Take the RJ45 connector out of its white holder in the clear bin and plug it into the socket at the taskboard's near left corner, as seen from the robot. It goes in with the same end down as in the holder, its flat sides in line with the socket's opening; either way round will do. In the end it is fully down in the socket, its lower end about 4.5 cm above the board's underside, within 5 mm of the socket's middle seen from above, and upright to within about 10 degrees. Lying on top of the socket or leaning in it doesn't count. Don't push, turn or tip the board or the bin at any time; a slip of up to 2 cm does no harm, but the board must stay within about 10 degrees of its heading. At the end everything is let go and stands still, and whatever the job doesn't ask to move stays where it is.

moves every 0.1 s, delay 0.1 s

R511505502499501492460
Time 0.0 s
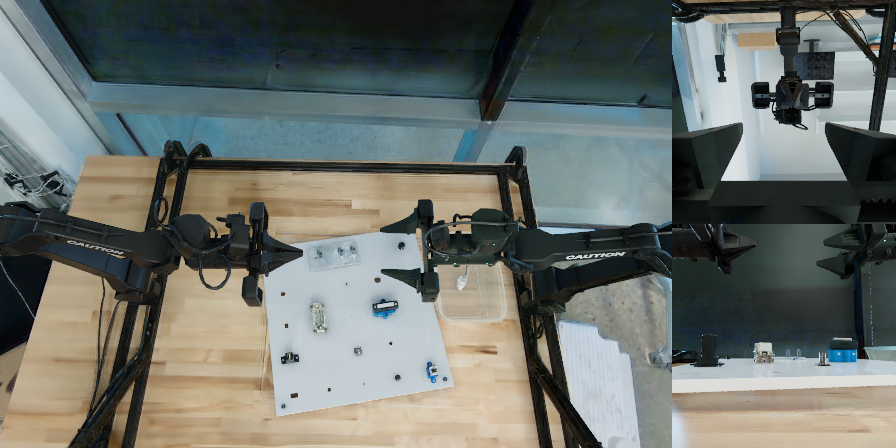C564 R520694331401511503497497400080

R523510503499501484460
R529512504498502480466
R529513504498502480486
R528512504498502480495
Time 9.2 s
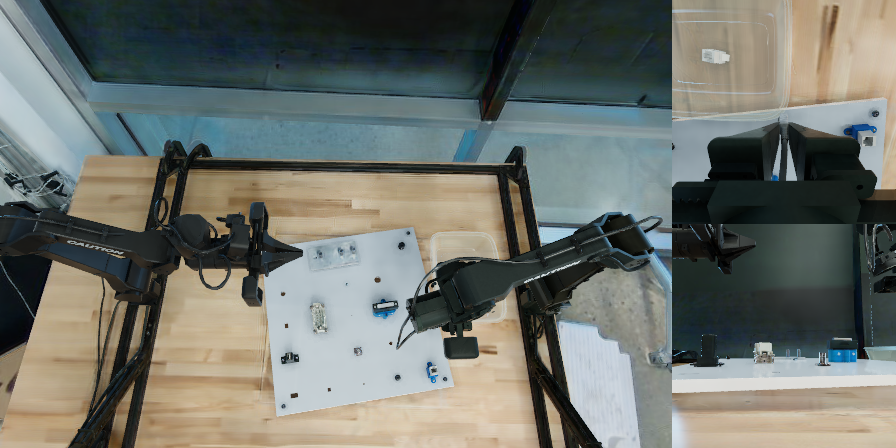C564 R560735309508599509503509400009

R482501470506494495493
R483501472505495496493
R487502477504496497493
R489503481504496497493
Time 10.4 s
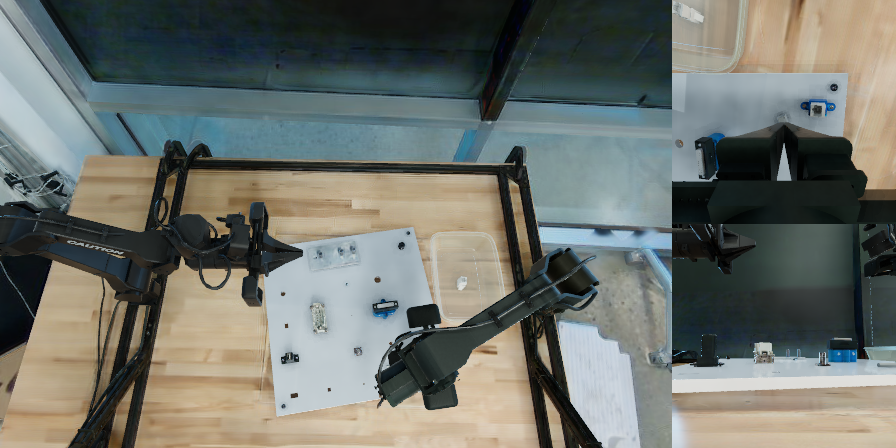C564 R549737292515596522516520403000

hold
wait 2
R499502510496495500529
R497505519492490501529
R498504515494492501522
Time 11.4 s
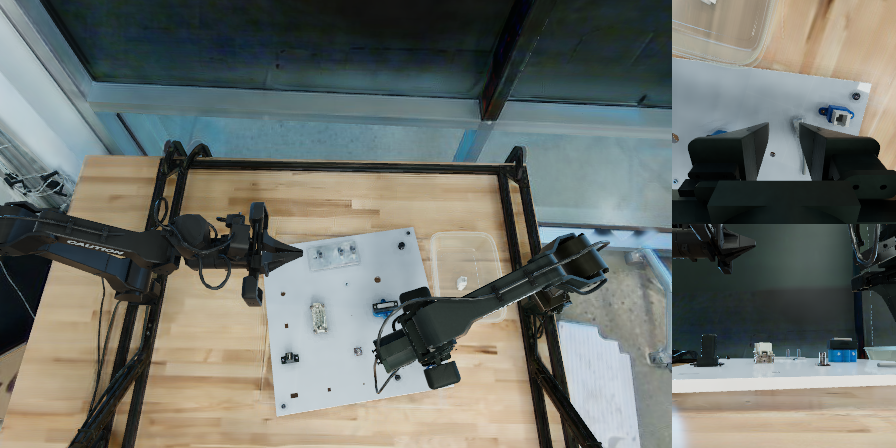C564 R548739300512598512529508405029

R500502508496496501500
R500501508497497500500
R500502507497497500500
R499502506498497500500
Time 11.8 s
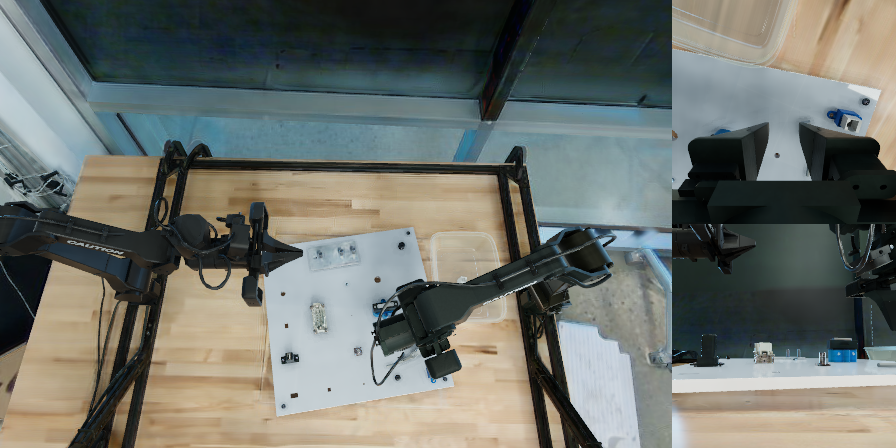C564 R548740303511599508534503406029

R499501506498497501500
R499501506498496501500
R500501505498497500500
R500501502
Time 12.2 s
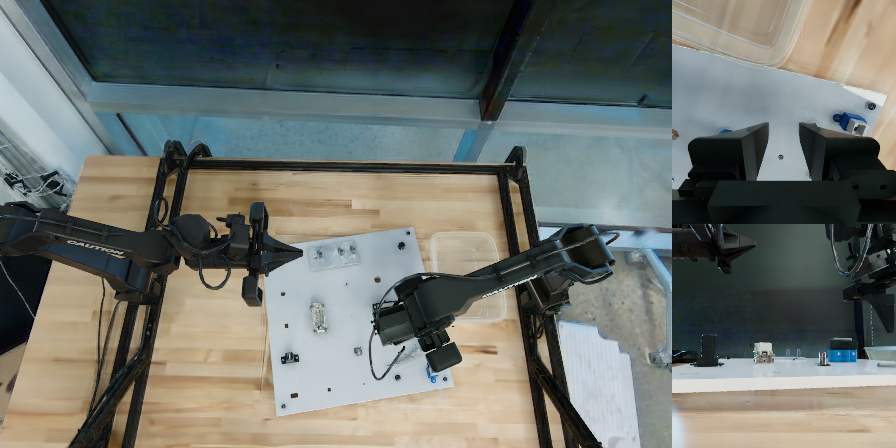C564 R547741306510599505538501407029

R501500501
hold
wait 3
R497502490503497494500
R494505481506494489500
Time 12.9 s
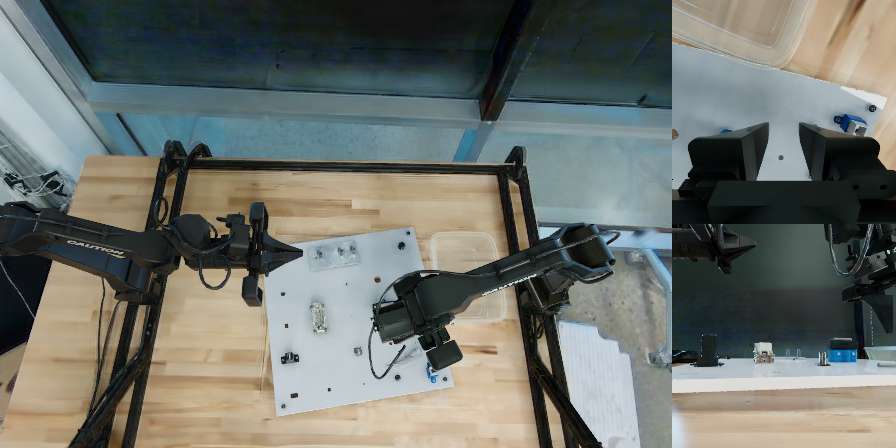C564 R547741305511599505539500408029

R495503484505495492500
R496505488504496493500
R495506489504496492500
R496507488505496491500
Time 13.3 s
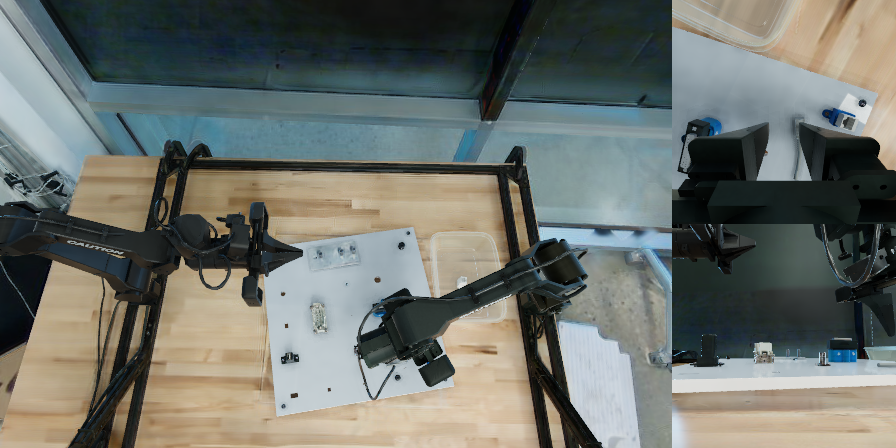C564 R545743299522597512545500411029

R497505491504497493500
R498505493503497496500
R498505495502498497500
R498505495
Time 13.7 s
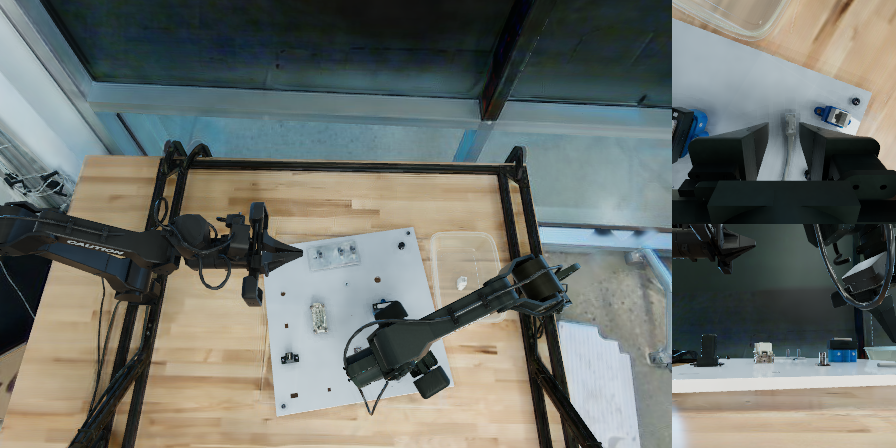C564 R544745296530594518549500413029

R498505496501498498500
R499505496501498498500
R498504496501498498500
R498504497
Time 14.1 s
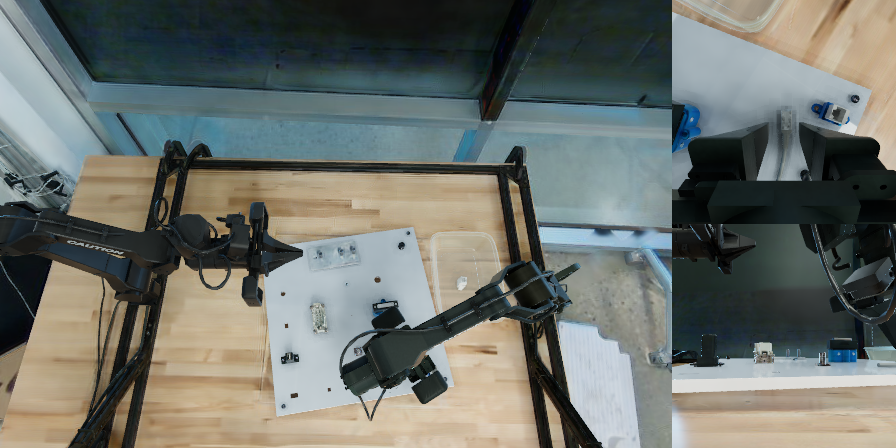C564 R543747294533592520551500414029

R499502498
hold
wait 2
R500502500501500499500
R501505501
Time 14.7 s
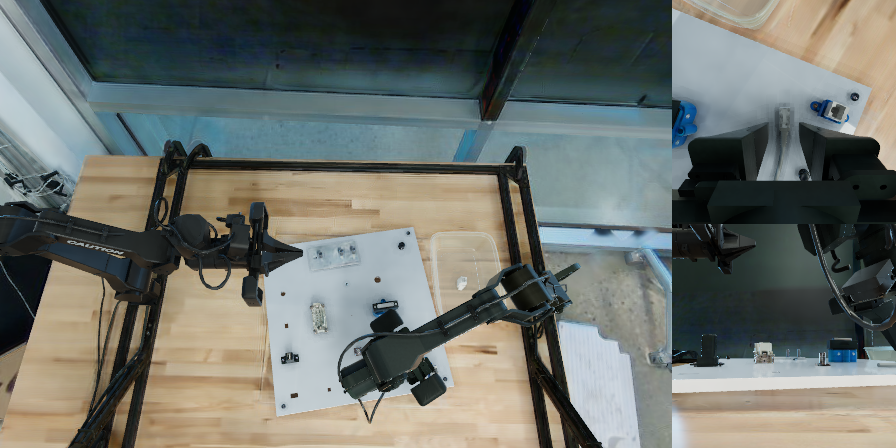C564 R543748294533592520551500414029

R500506500501500498500
R501506500
R501505500501500498500
R501505500501499498500
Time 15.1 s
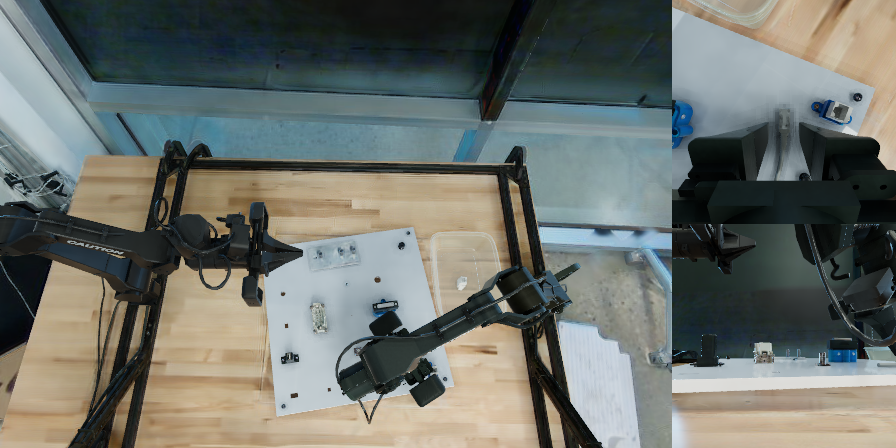C564 R543750294535591522552500414029

R500505500
R500505500
R500505500
R500504501
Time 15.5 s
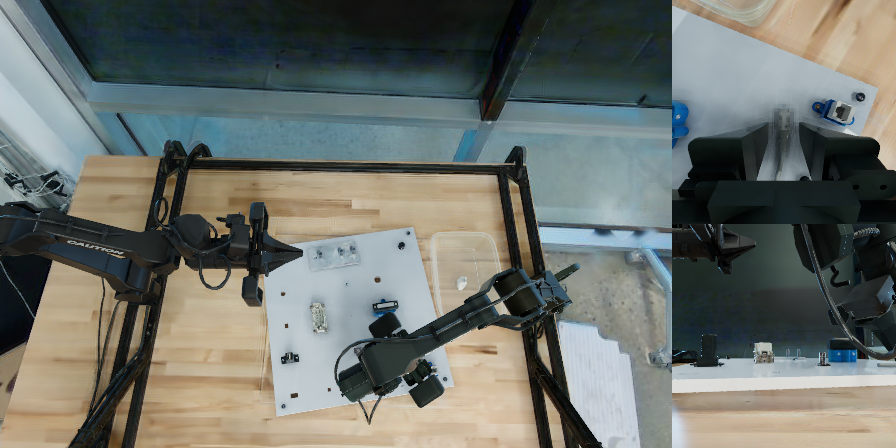C564 R543752294536590522552500414029

R500502500
hold
hold
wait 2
R501500501500500499472
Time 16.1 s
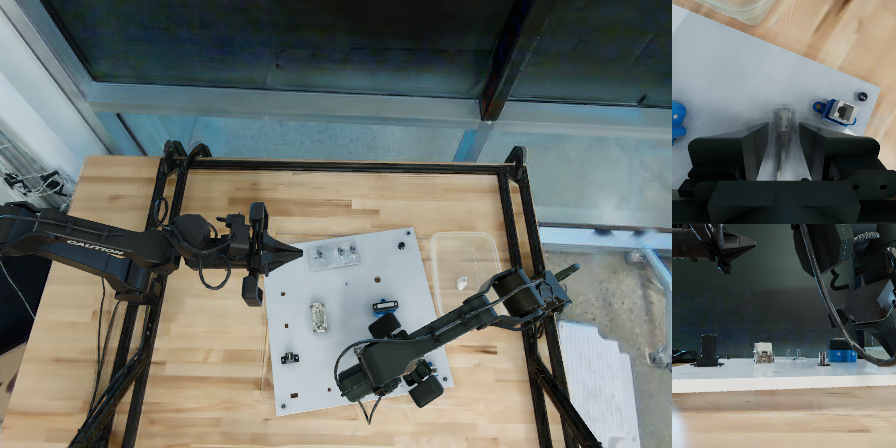C564 R543753294536590522552500415029

R501500501500500499472
R500501500501500500483
R499500500500500500490
R499500499500500500490
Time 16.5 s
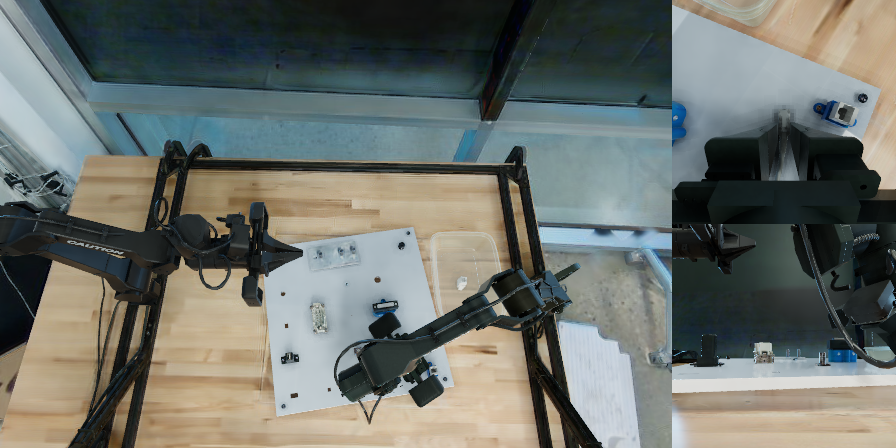C564 R544753294537590523552500415012

R500500499500500500490
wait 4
R500499500
R500497500
R500494500499499500490
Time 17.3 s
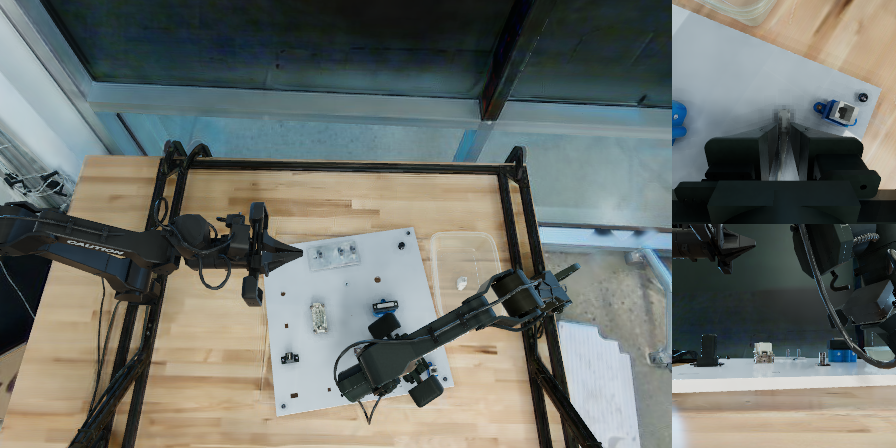C564 R543753294537590523552500415012

R499491500
R499487499492495503490
R499485499486492505490
R501485498483490506490
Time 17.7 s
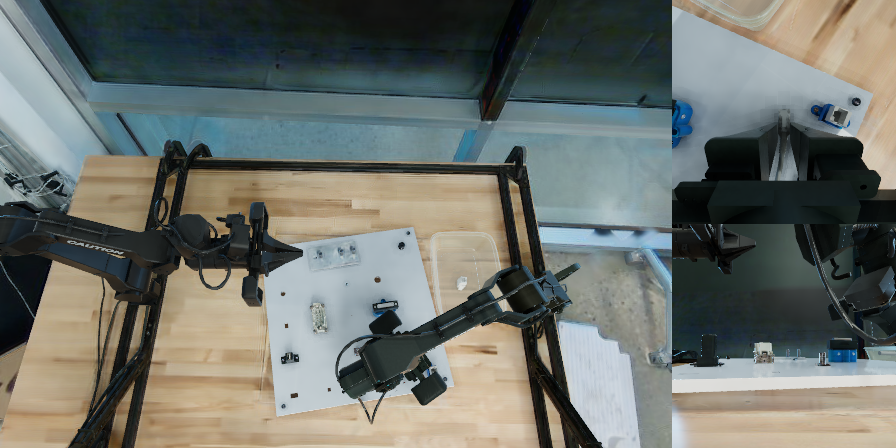C564 R544749294535592518556496417012

R501486498483489506490
R502485498483489505490
R503486497483489505490
R501491497490494504490
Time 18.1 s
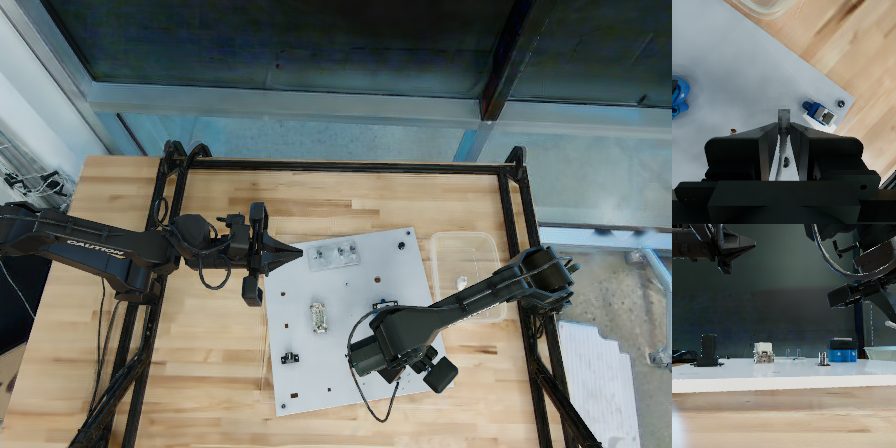C564 R544743293526597499567481428012

R500497499497498501490
hold
hold
hold
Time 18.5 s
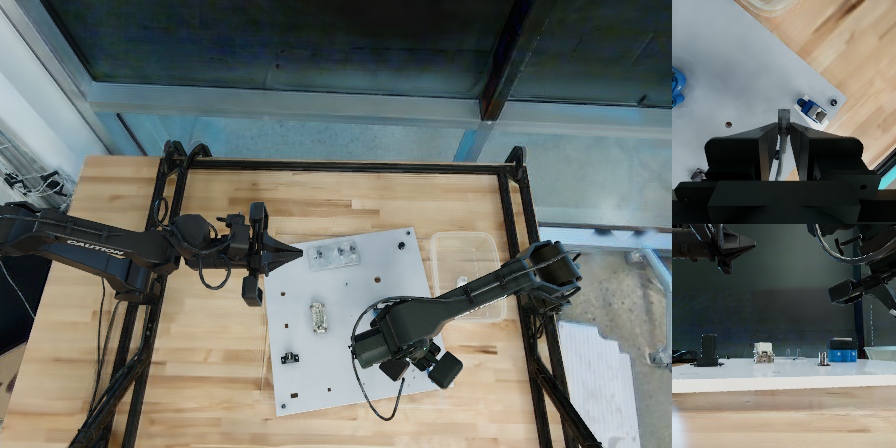C564 R544741292524597495570479432012

hold
R500499499494496503490
R501499498488491505490
R501499498484489505490
R501499498484489505490
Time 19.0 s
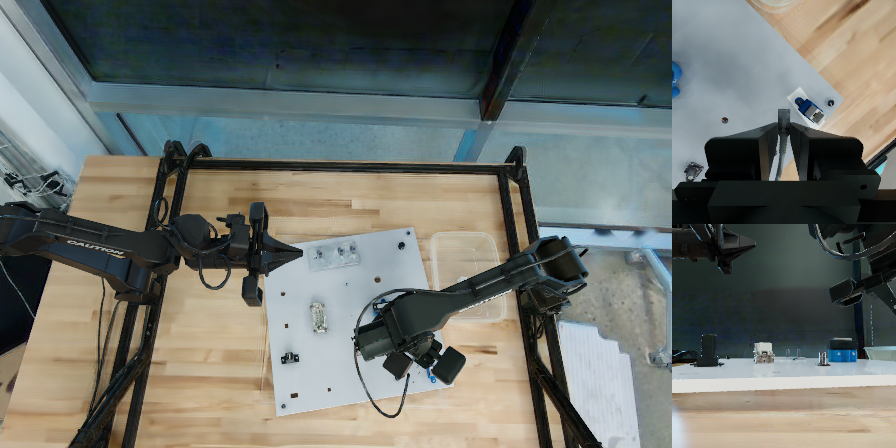C564 R544741292521597486576475440012

R502499498485490505490
R501499498485490506490
R501499498485490506490
R502498499485489505490
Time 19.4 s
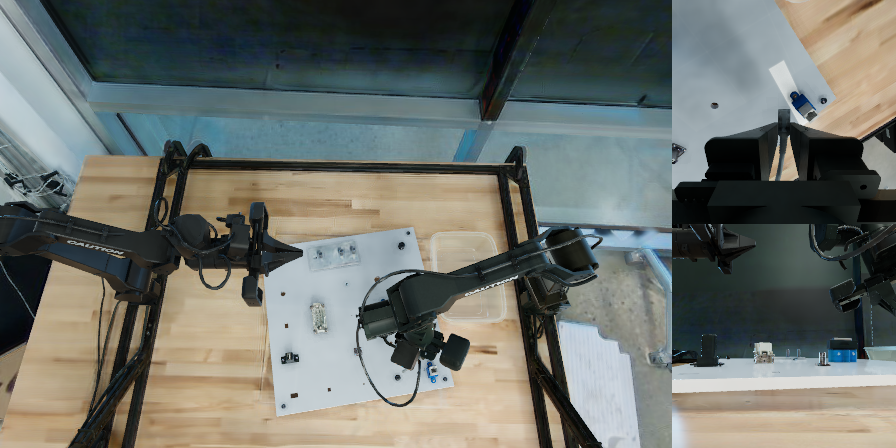C564 R545741291518593468585469457012

R502499498485489505490
R502499498485489505490
R501499498485490506490
R502499499485490505490
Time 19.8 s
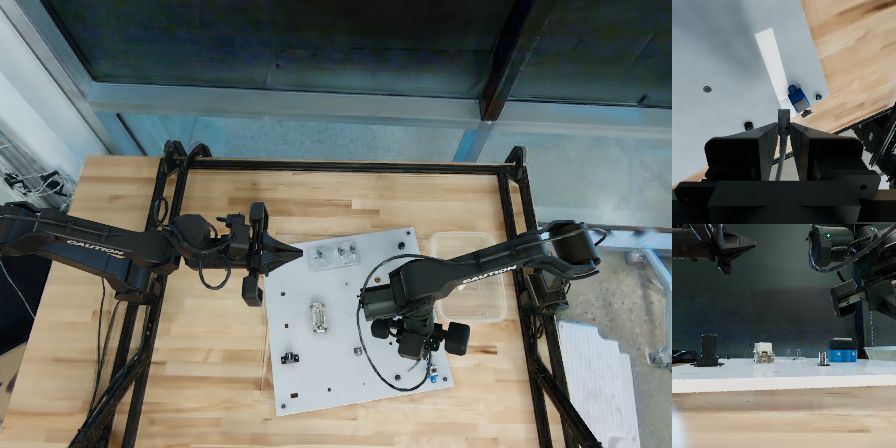C564 R545740291517585451592468476012

R502500499485490505490
R502500498485489505490
R502500498485489506490
R502500499485490506490
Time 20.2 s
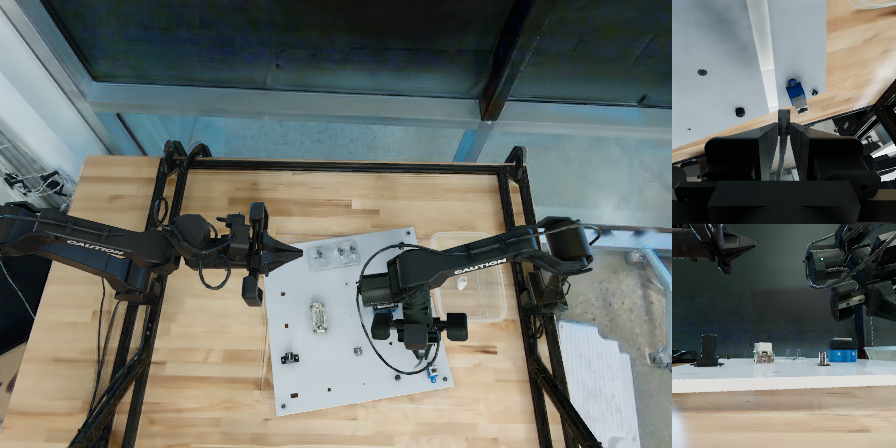C564 R546740290518575436596473495012

R502500499485490505490
R502501498484489504490
R501500499490493503490
R500499500497498502490
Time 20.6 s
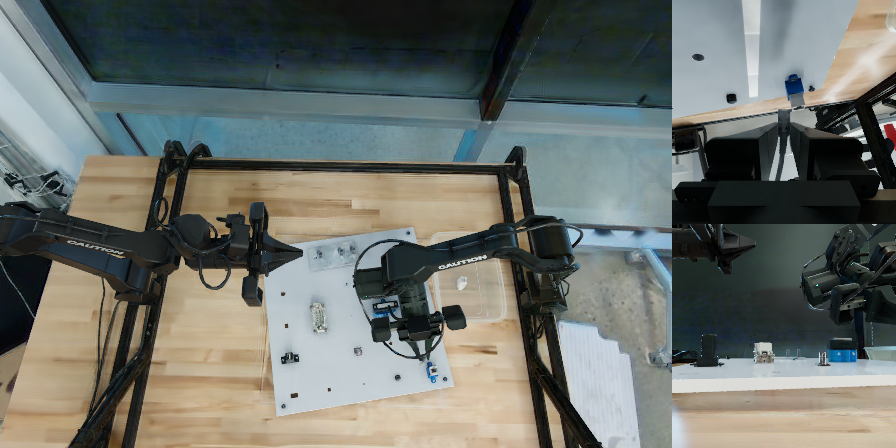C564 R547740290523561424597481514012

hold
hold
hold
hold
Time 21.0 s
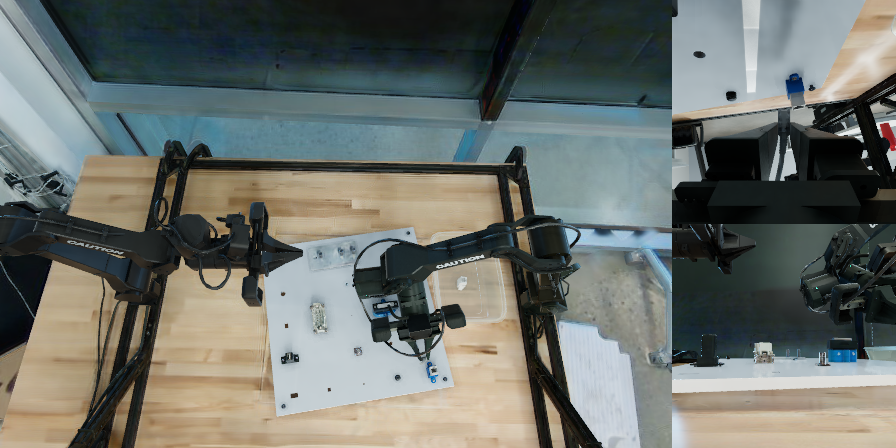C564 R547740290523561424597481514012

R502500498499500500490
R504500496499500499490
R505500496498501499490
R505500496
R505500496498501499490
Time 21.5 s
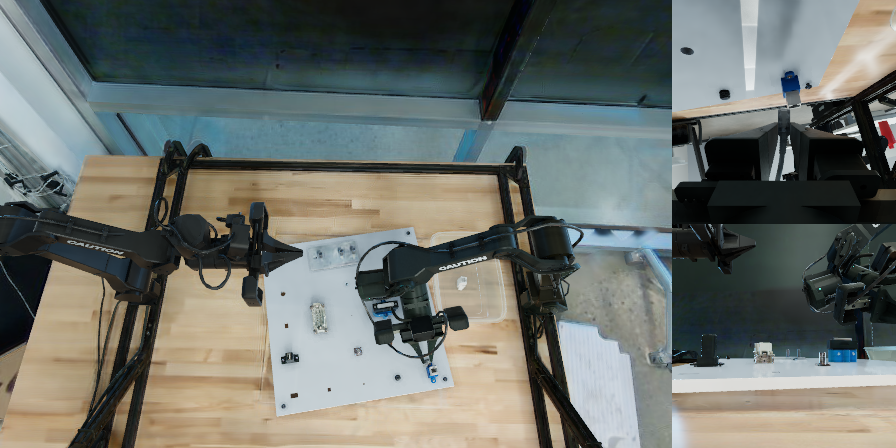C564 R548740288523559423597481514012

R504500496
R504500496498501499490
R504500496
R504500496498501499490
